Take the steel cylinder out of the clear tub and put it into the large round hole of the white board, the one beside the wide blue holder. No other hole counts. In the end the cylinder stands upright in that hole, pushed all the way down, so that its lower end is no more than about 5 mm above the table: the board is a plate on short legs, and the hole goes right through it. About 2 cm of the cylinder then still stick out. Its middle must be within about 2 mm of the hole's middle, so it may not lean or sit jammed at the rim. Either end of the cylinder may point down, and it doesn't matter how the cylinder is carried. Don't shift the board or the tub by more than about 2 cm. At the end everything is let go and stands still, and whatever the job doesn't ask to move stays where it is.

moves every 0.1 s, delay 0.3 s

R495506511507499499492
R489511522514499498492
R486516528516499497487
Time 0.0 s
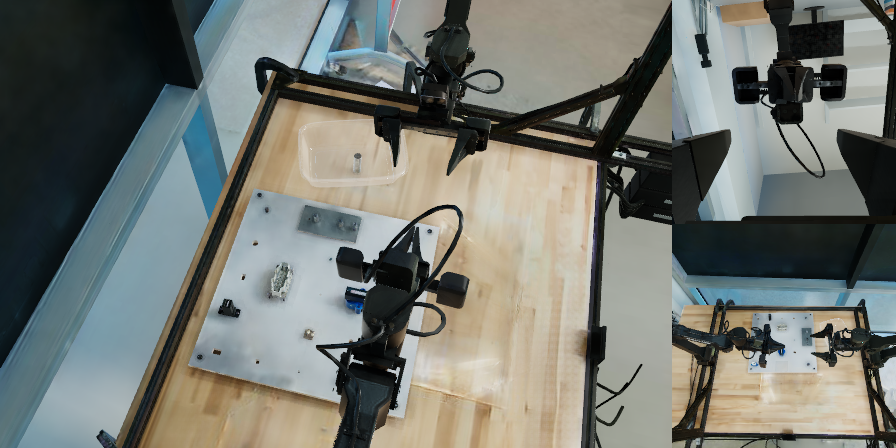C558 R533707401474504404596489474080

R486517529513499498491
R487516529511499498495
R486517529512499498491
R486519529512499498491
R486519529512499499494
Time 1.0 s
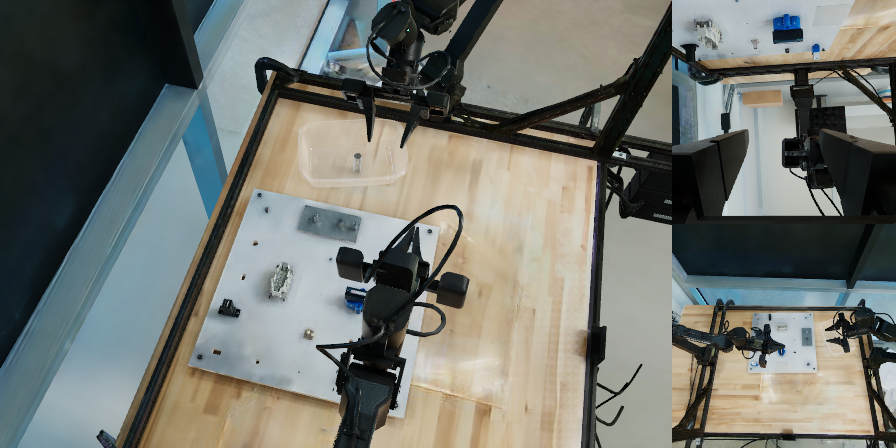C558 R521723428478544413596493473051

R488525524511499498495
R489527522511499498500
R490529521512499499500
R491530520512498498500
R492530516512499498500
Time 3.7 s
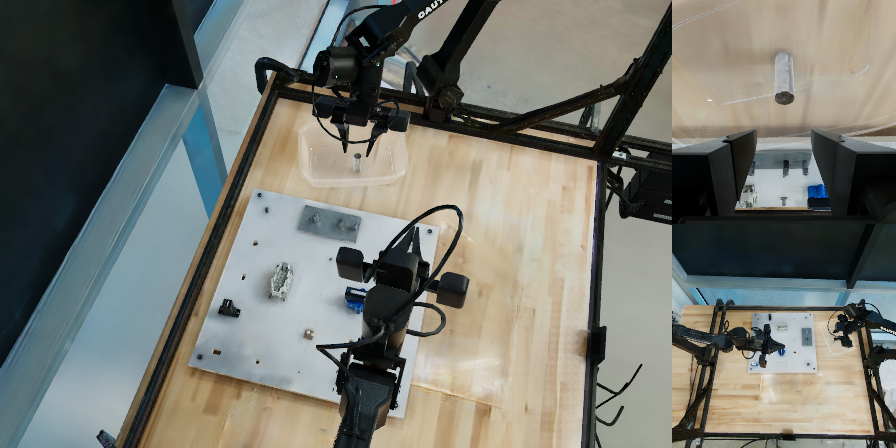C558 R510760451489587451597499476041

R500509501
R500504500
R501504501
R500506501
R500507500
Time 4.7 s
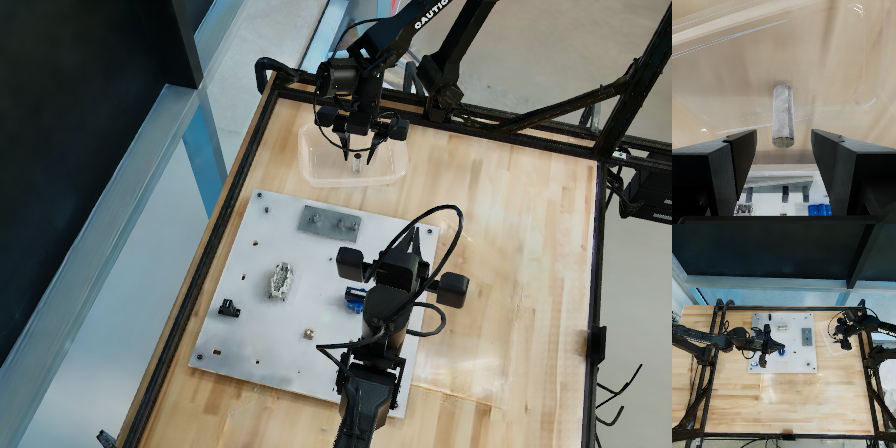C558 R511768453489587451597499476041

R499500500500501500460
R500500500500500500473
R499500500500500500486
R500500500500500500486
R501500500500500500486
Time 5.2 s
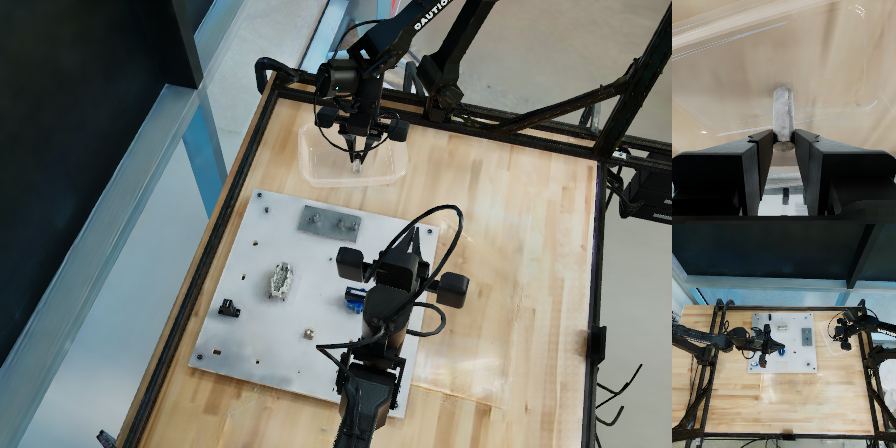C558 R511769453489587451597499475016

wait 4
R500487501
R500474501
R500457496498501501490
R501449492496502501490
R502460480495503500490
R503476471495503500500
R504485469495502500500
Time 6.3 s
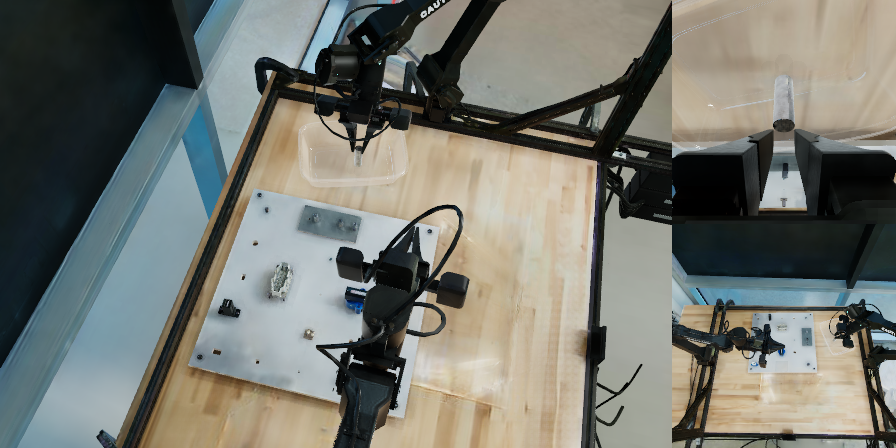C558 R511757452488586450597499475008

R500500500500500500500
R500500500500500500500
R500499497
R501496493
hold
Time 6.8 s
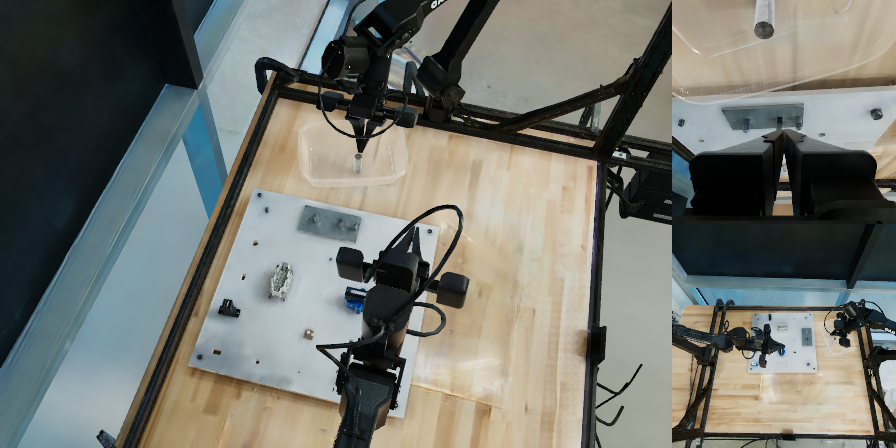C558 R512749444487583446596497472000

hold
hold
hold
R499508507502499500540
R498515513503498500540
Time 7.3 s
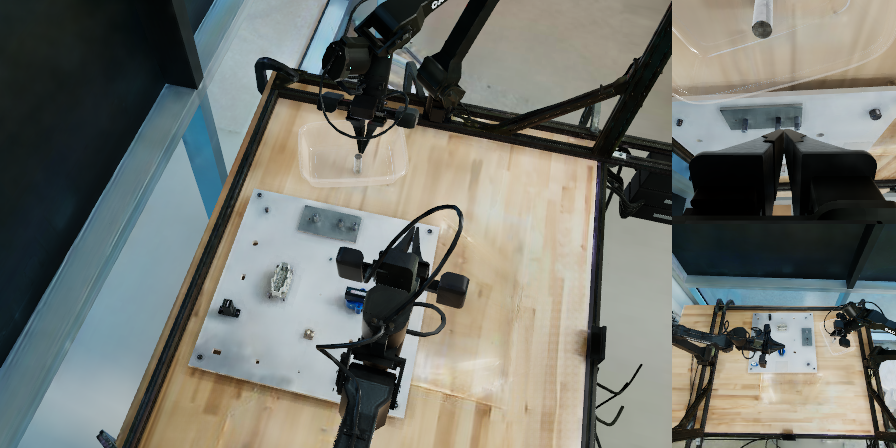C558 R512748443486583446596497471000

R497517515503498500530
R499510508502499500510
R498507506
R499508506501499500500
R499509508
R499507506502499500500
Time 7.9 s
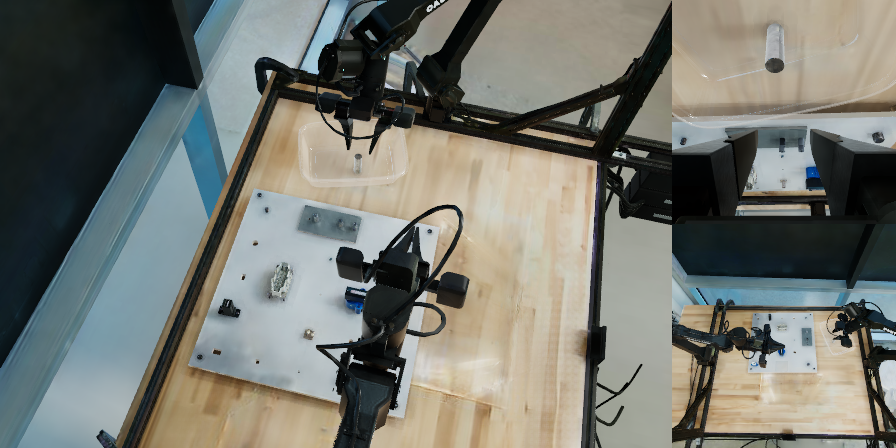C558 R512753448487585449596498473039

R500506504
R499504504
R500505504
R499504503501499500500
R500505503
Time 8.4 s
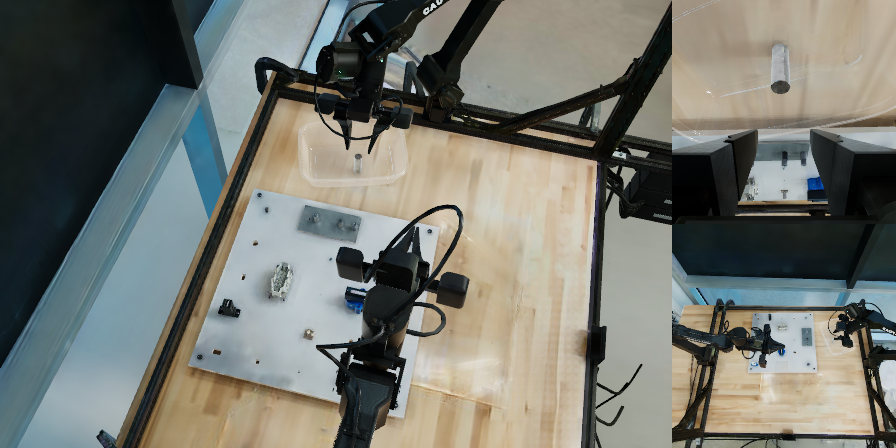C558 R511757451488586450597498474039

R499502502
hold
hold
hold
hold
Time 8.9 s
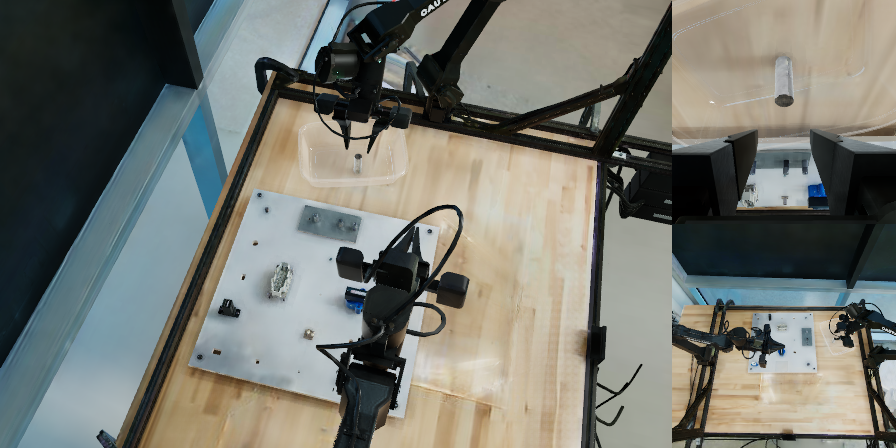C558 R511759453489587451597499475039

hold
R500506499
R501512499
R501515499
R501514499
R500511500
R500509500
R500506501
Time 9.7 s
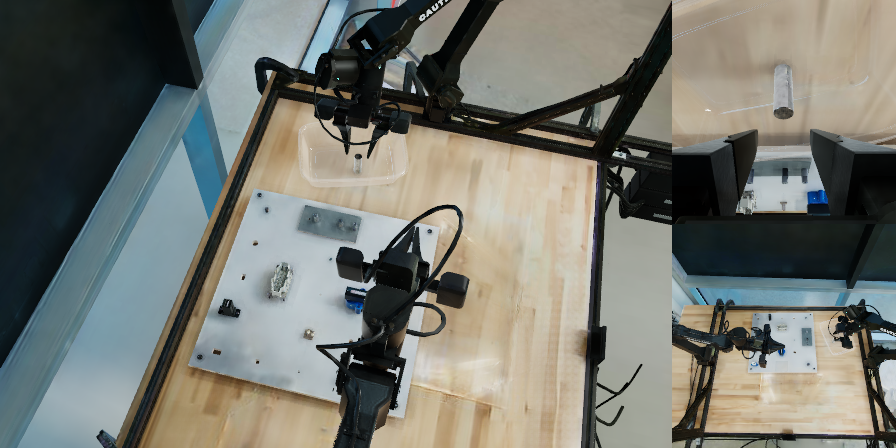C558 R511763452488586451597499475039

R500505501
R501505500
R501506500
R500506500
R500505501
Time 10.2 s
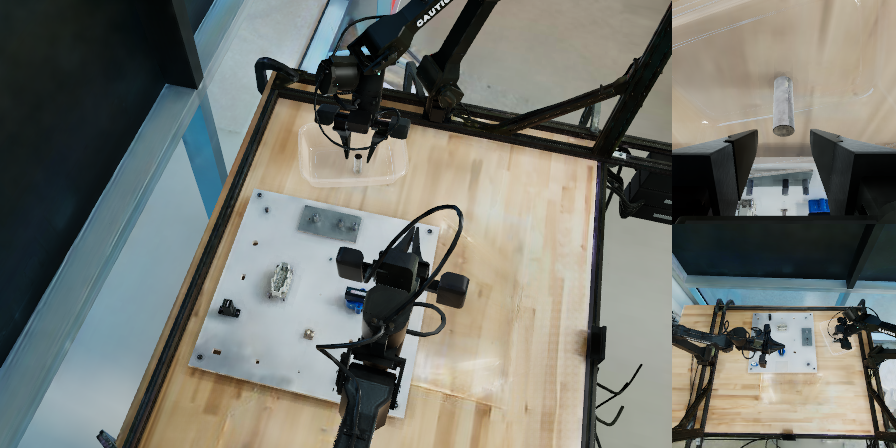C558 R511766452488586451597499475039

R500502500
R501502500
R501502500500500500461
R501501500500500500461
R500500501500500500474
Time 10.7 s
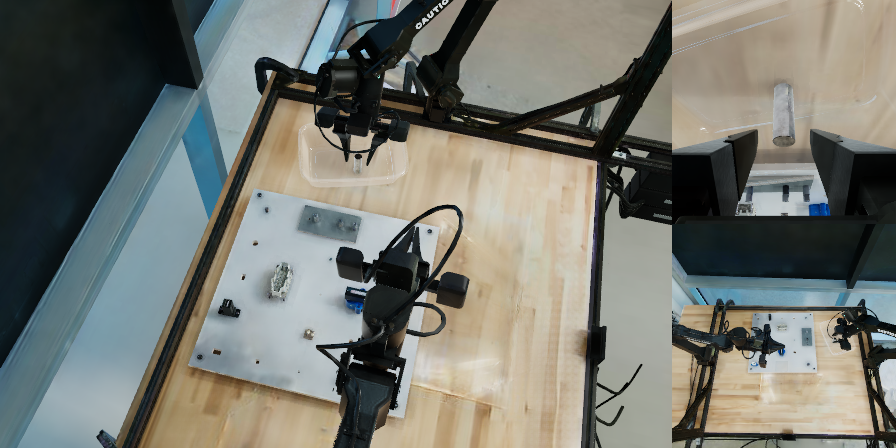C558 R511768452488586451597499475039

R500500500500500500485
R500500500500500500485
R500500500500500500485
hold
hold
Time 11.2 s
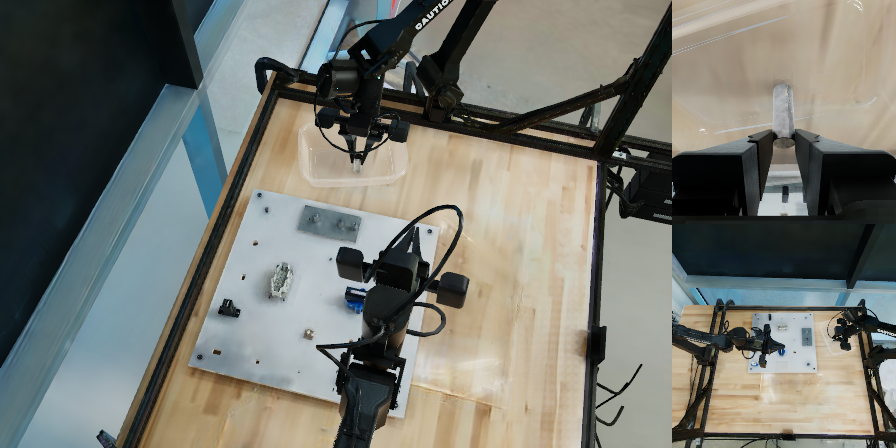C558 R511769452488586451597499475016

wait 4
R501487500
R501474500
R500458497498502500490
R501450494496503500490
R502460481495503500490
R504475471495502501490
R504485470496502500490
R503491468496503500490
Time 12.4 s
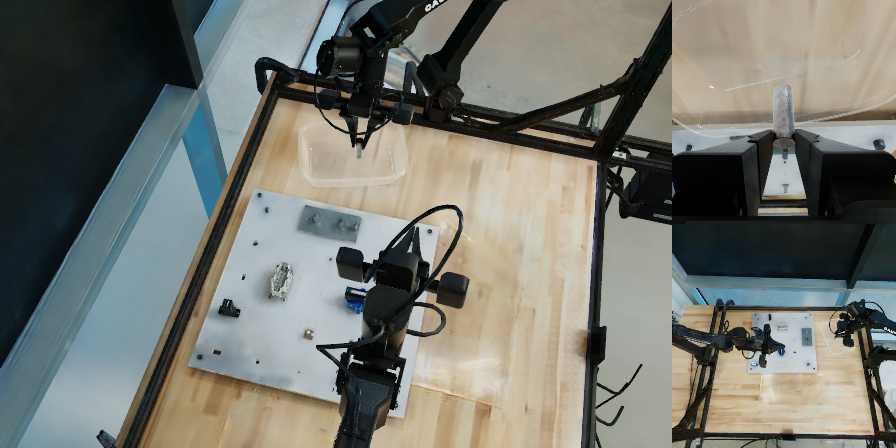C558 R511752450487585449596498473016

R503497465496503501490
R503499465495503501490
R503500466495503500490
R504499464495503500490
R503499465496503500490
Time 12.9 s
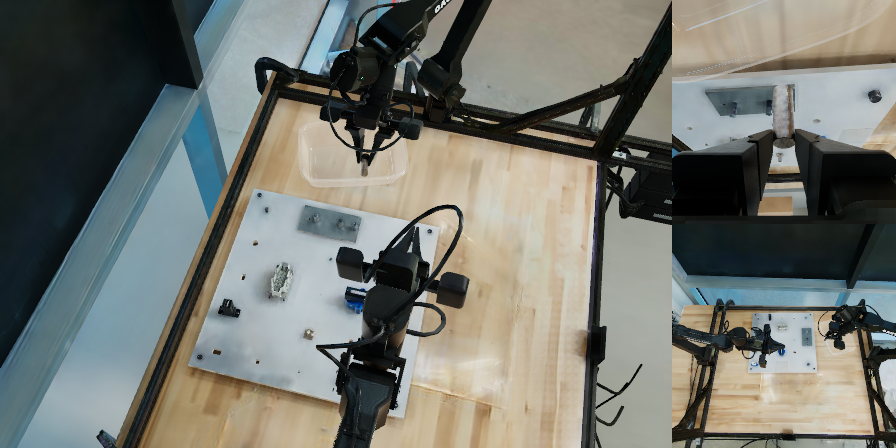C558 R513747434485581443595497469016

R503499465496503501490
R503499463496502501490
R503499465495502501490
R502504469496503500490
R502508473496502500490
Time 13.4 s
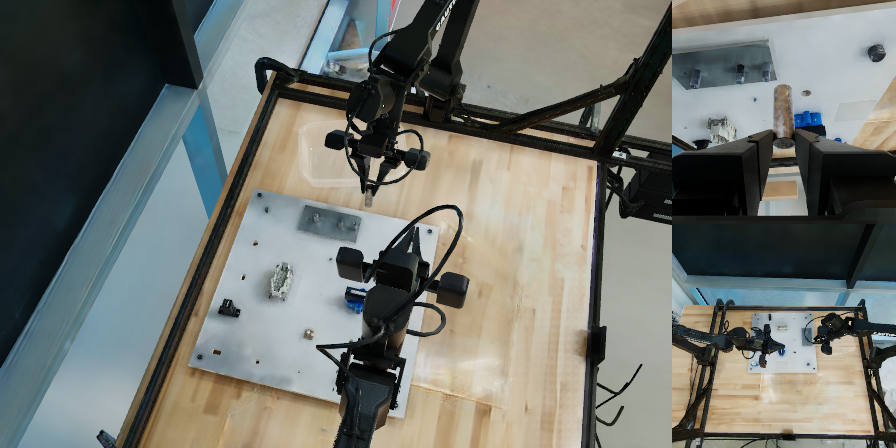C558 R515747416482576438594495466016

R502508478497502500490
R501507483
R501505486498501501490
R500502491
R500504495
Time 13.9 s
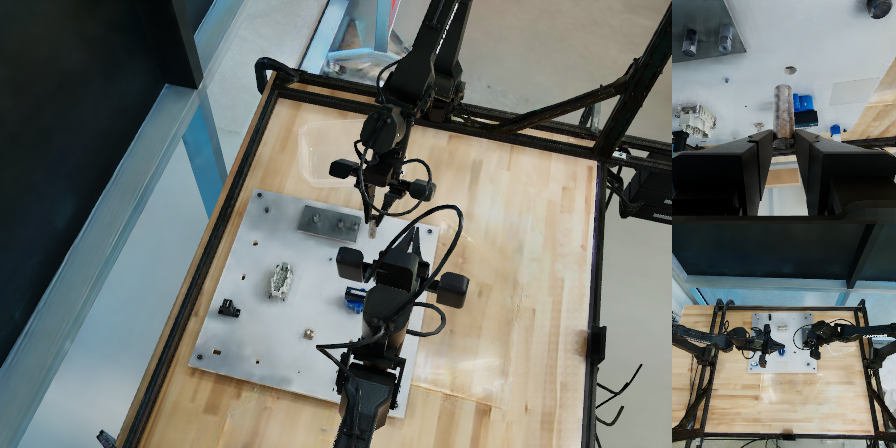C558 R517750402479572434593493463016

R500507496
R501507496
R500505496
R500505497
R500505497
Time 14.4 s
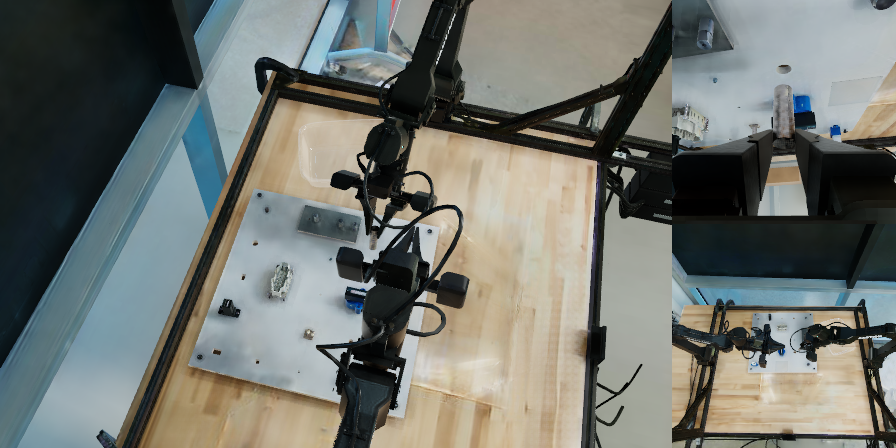C558 R517753398479571433593493463016

R500505497
R500504498
hold
hold
hold
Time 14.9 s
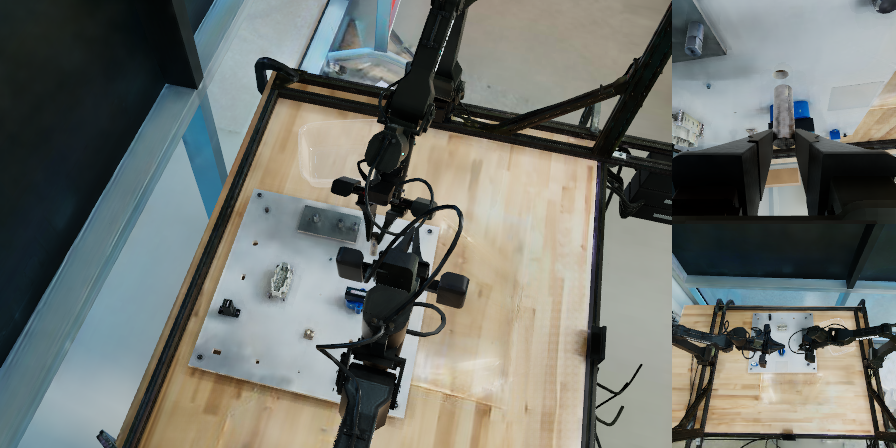C558 R517756397479571433593493463016

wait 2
R500500498
R499500495
R498502494
R498501494
R498502495
R498501495
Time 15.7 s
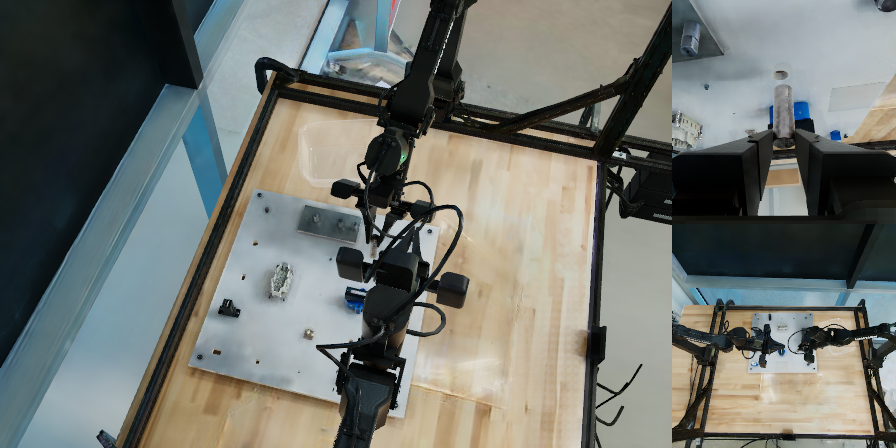C558 R517756396479571433593493463016

R498502495
R498502495
R498502495
R498503495
R498504495
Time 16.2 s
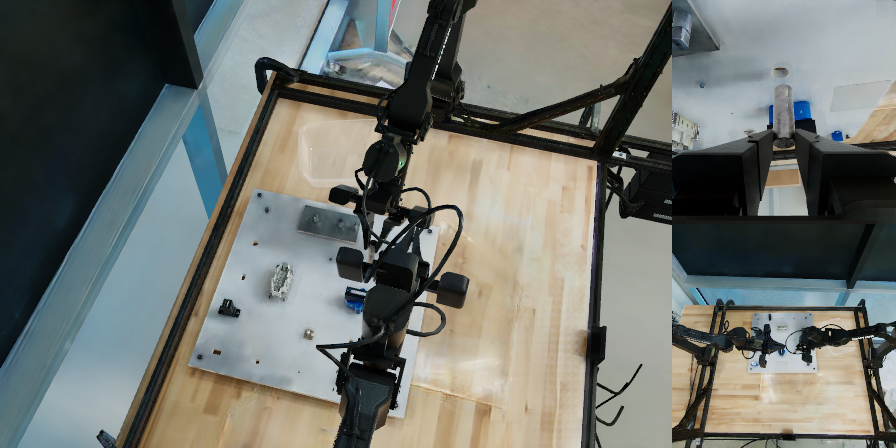C558 R516757393479571433593493463016

R498503496
R499503497
R499504498
R499505498
R500505500
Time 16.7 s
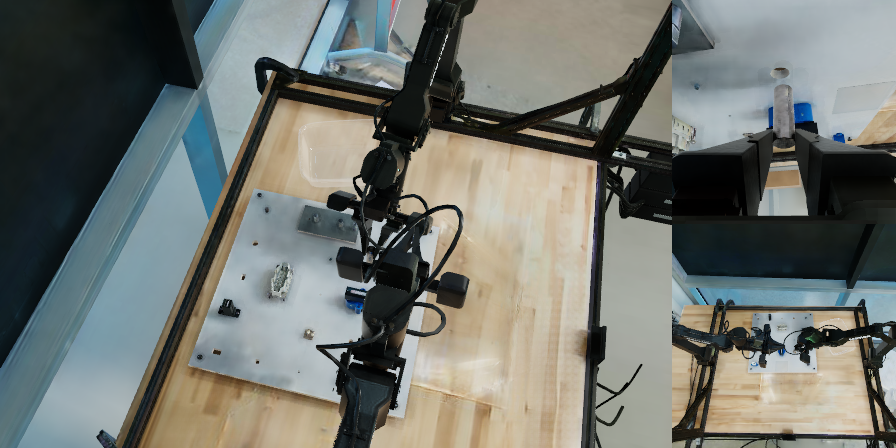C558 R515759391479571433593493463016

R500505502
R500505502
R500504501
R501504502
R501504503
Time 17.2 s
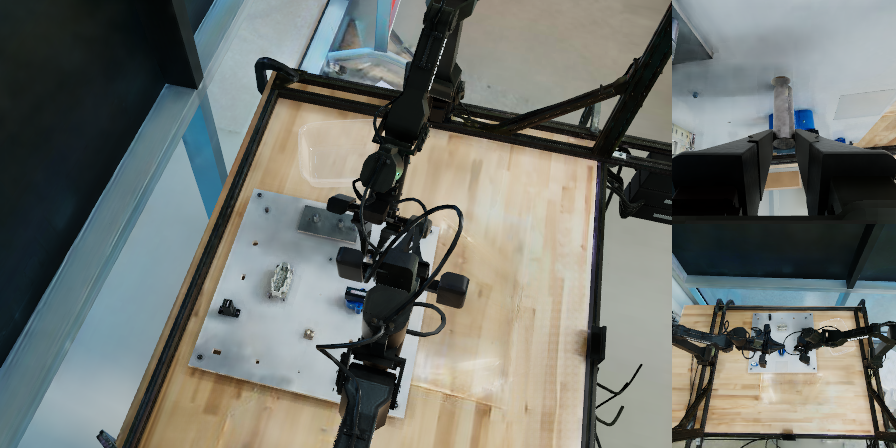C558 R515761391478571433592493463016

R500505503
R500506502
R500500500
R500500500
hold
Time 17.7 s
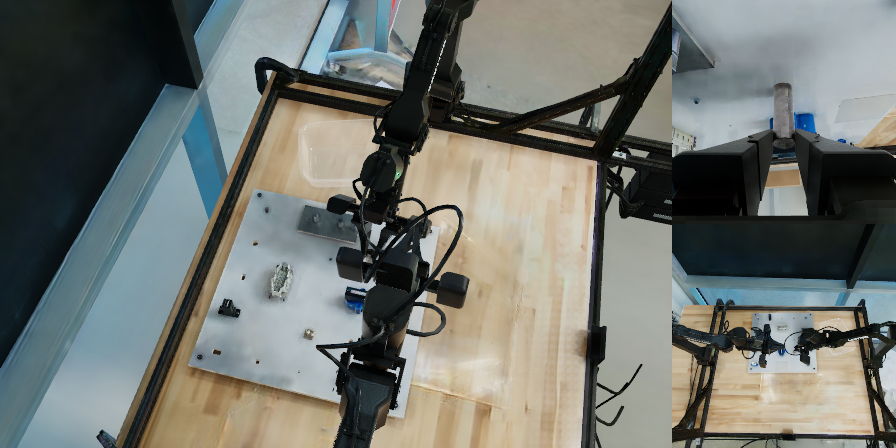C558 R515762392478570432593493463016

hold
R499503501
R500502502
R500501502
R500503503
R500502503
R501503504
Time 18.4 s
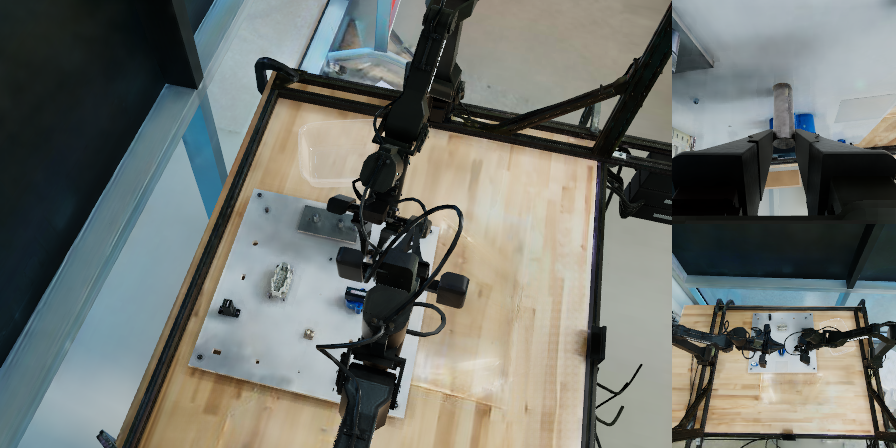C558 R515762392479571433593493463016

R501502504
R500501504
R500500503
R500500500
R500500500
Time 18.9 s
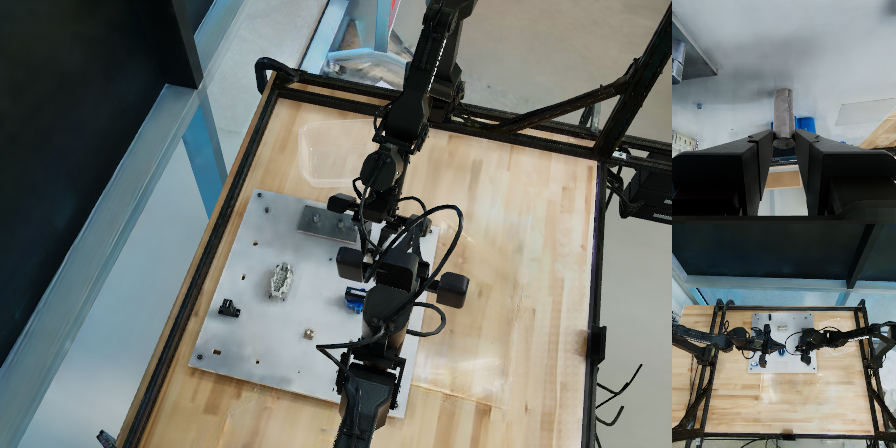C558 R515763393478571433592493463016

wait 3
R500502501
R499502502
R499503500506500499490
R499503498512500498490
R499502497515500498490
R499503497515500497490
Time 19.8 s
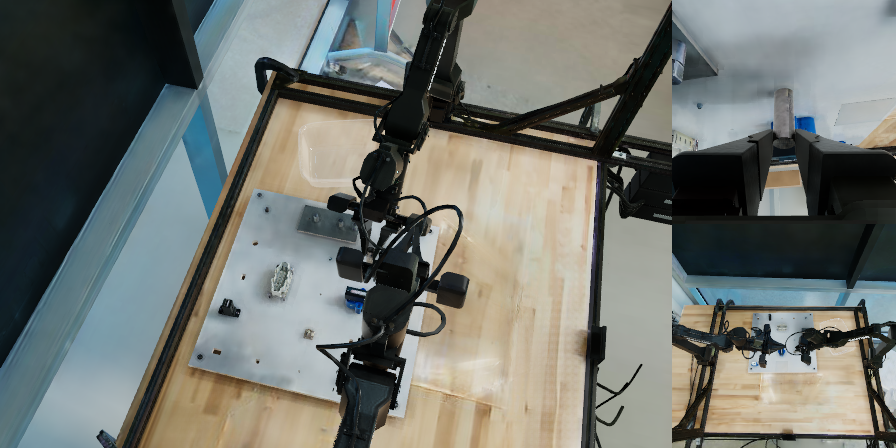C558 R515763393479571433592493463016

R499504498515500497490
R499505498515500497490
R500506499509500499490
R499506500503500500490
R500508500
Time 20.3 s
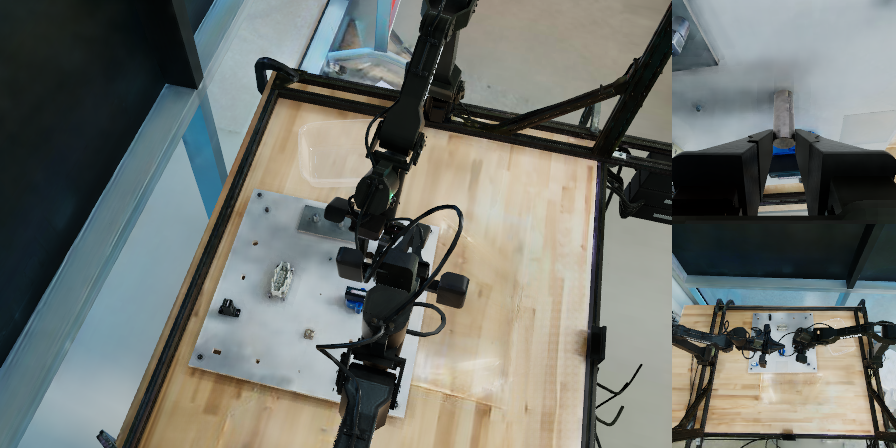C558 R515764391483586452592497462016

R499506500
R500505500
R500505500
R500507500
R499506499
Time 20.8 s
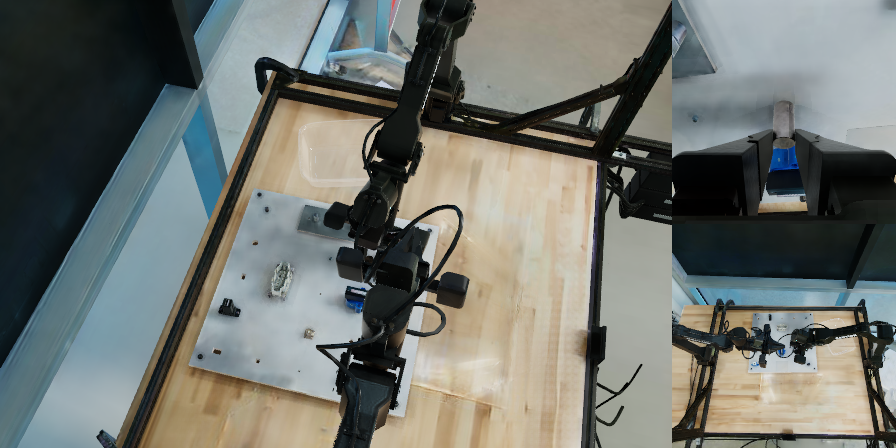C558 R515767391483589457592499462016

R500507500
R500504500
R500504500
R500504499
R500506500
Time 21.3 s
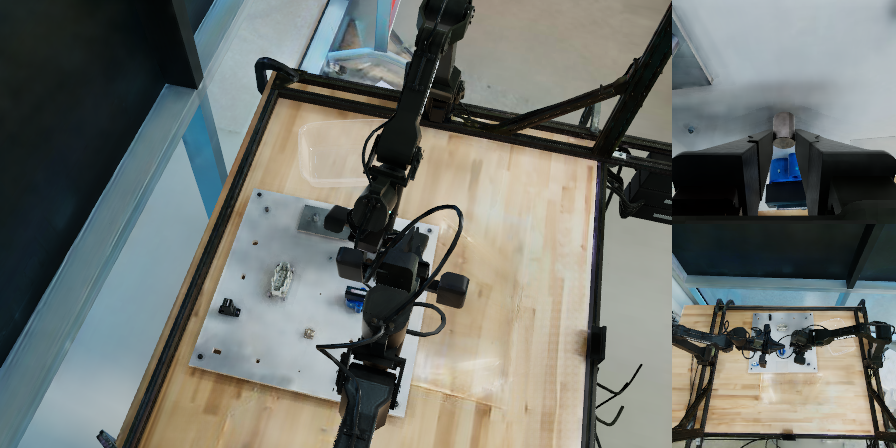C558 R515770391483589457592499462016

R500500500
R500500500
R500502500
hold
hold
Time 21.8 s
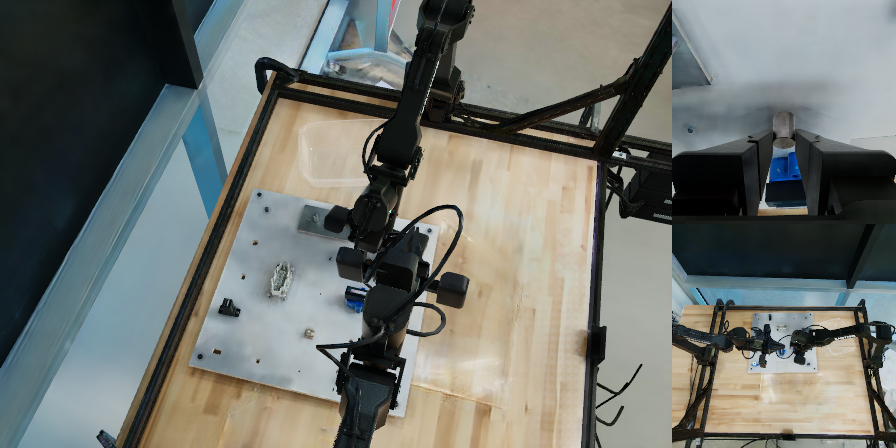C558 R515770391483588456592499462016

R501502500500500500525
R500502500500500500525
R500502500500500500521
hold
hold
hold
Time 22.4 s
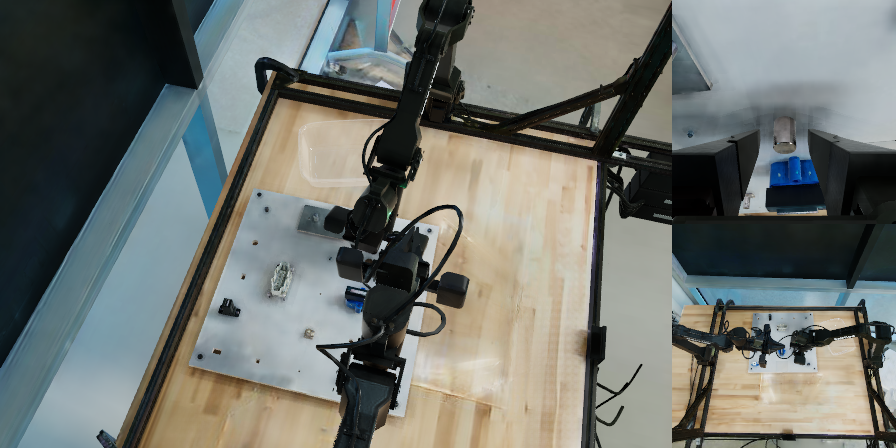C558 R515770391483589457592499462038

hold
R502491502
R502482506
R505471510
R505464513
R505466513
R504471511
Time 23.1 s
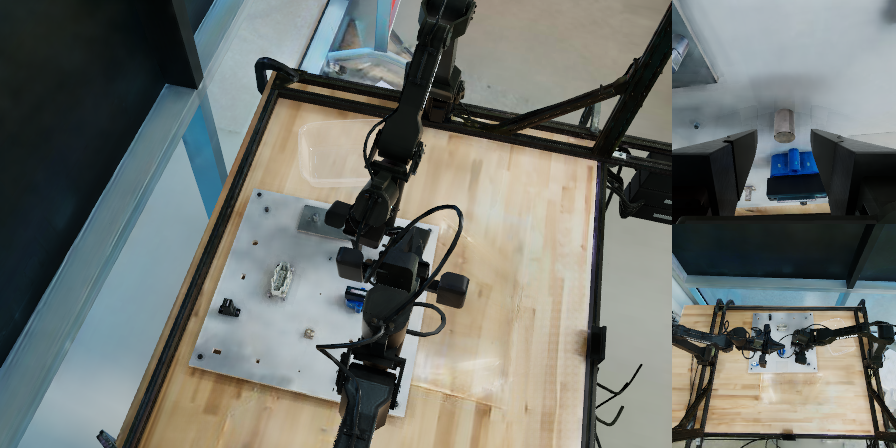C558 R515766393483589457592499462040

R503484505
R501493501
hold
hold
hold
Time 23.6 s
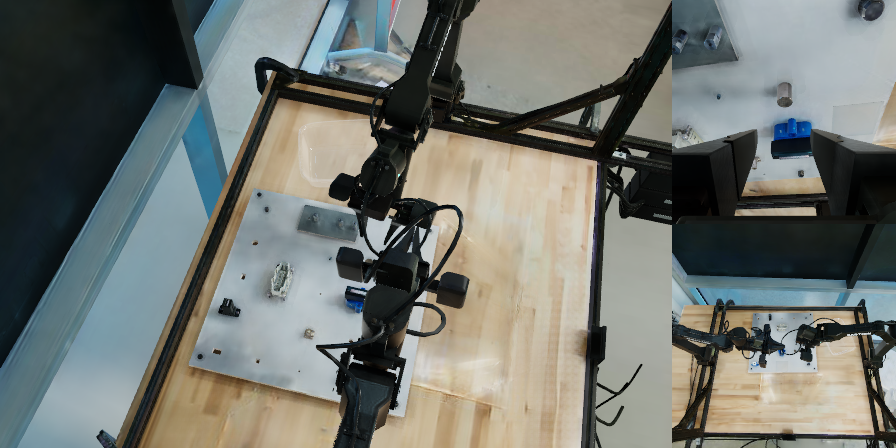C558 R517753397483589457592499462040

hold
hold
hold
hold
hold
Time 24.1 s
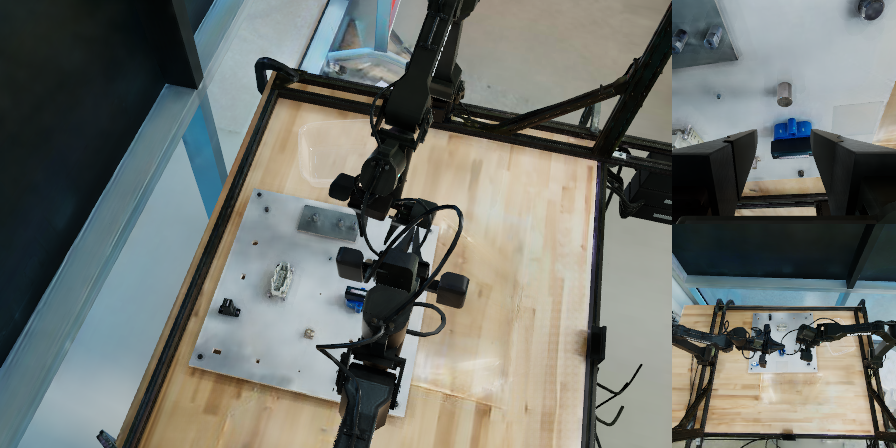C558 R517753397483589457592499462040

hold
hold
hold
hold
hold
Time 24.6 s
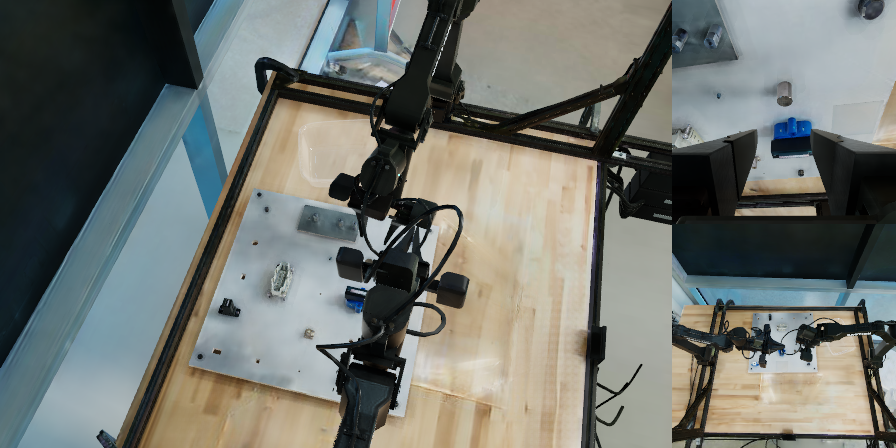C558 R517753397483589457592499462040

done
